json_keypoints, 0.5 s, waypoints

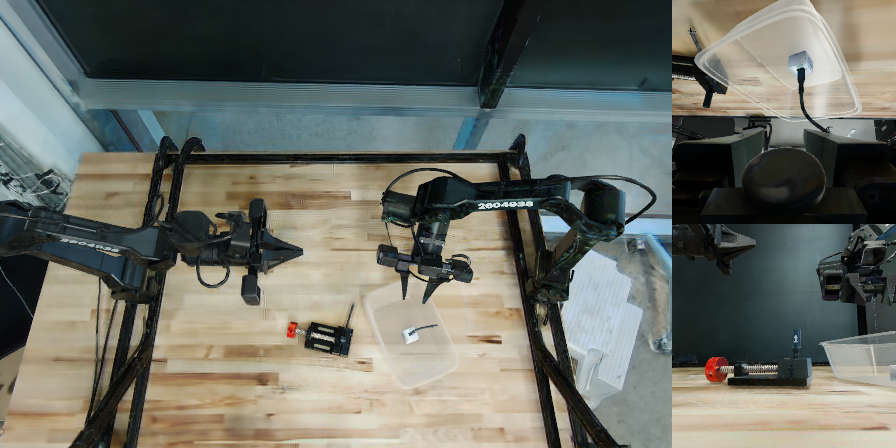R 310 46 133, 19 73 -65, -98 18 -8, 38. Camera 468 304 1028, 0 -43 -90, -100 0 0
{"arm": {"points": [287.0, -42.1, 212.0, 338.2, 40.5, 135.7, 281.5, 51.0, 131.1]}}

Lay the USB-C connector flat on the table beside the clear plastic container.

{"arm": {"points": [316.6, -19.0, 183.3, 333.8, 64.9, 94.4, 276.8, 57.4, 94.9]}}
